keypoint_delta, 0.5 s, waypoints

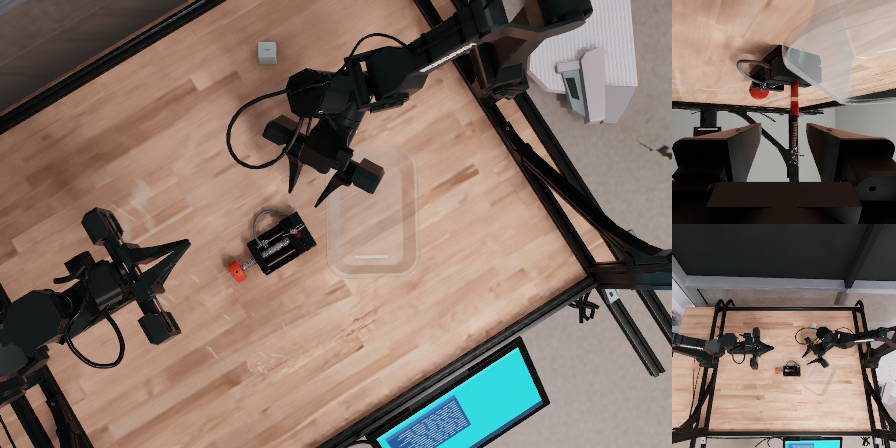R -47 1084 138, -41 48 -78, 88 -1 -47, 41. Camera 1180, 0 100 8, 100 0 0

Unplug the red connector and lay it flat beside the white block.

R495509488515486478512486492
